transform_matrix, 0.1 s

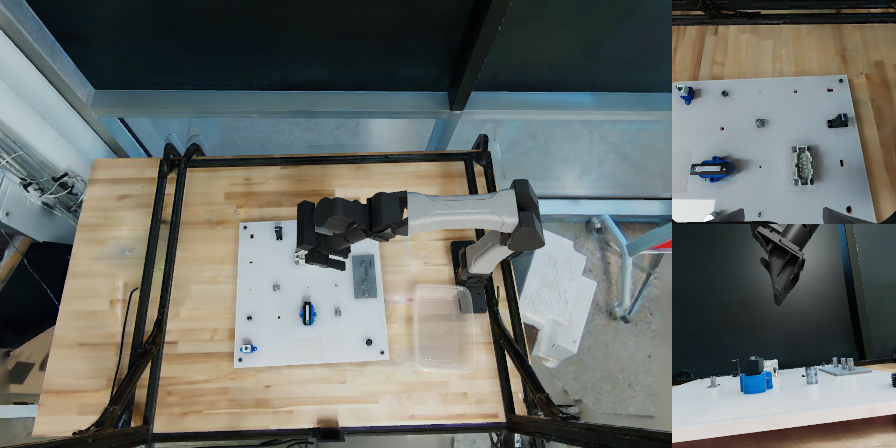R 381 -22 194, 63 -1 -78, -1 -100 1, 67. Camera 365 279 1094, -1 -38 -93, -100 3 0
matrix: 0.775 -0.012 0.631 0.381 -0.005 -1.000 -0.013 -0.022 0.631 0.007 -0.775 0.194; gripper: 0.067

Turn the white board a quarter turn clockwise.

matrix: 0.885 0.015 0.465 0.401 0.014 -1.000 0.005 -0.038 0.465 0.002 -0.885 0.142; gripper: 0.061
